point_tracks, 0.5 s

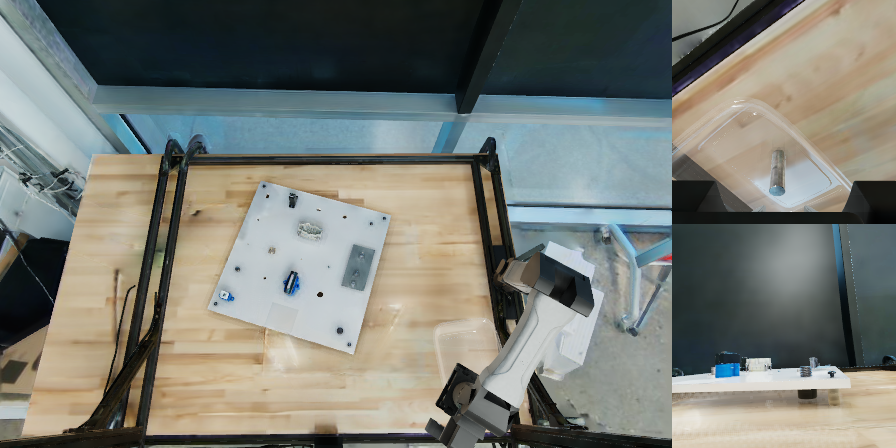R 296 337 944, 8 26 96, -85 -48 20, 33. Camera 1081, 1 -39 -92
0: (480.7, 378.6, 0.828)
1: (478.2, 380.1, 0.938)
2: (456.7, 367.0, 0.949)

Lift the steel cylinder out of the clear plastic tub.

0: (476.8, 384.5, 0.854)
1: (476.2, 382.1, 0.966)
2: (455.0, 369.7, 0.976)
